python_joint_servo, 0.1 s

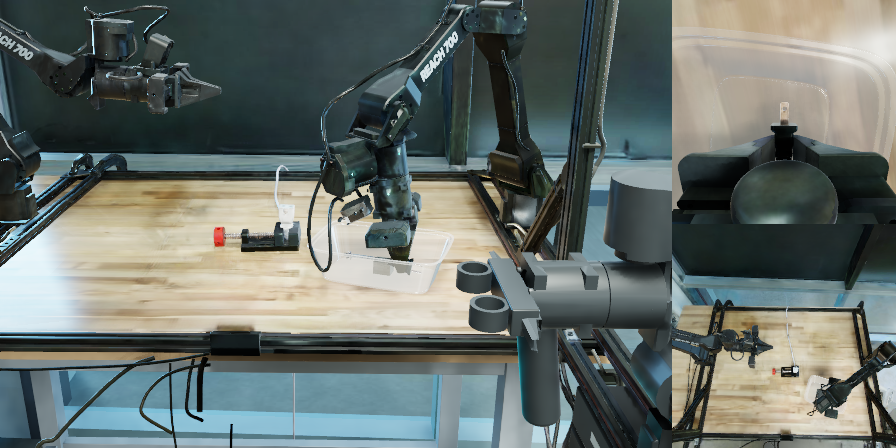R joints 37 108 67 -55 -6 48, 227 196 31, -15 3 -99, 20 98 0, 13. Camera 309 1209 463, 2 -94 -34, -100 -2 0
arm.servo_j([0.643, 1.885, 1.166, -0.957, -0.112, 0.840])
arm.gripper.move(0.013)

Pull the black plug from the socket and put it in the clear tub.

arm.servo_j([0.641, 1.898, 1.168, -0.953, -0.119, 0.832])
arm.gripper.move(0.000)
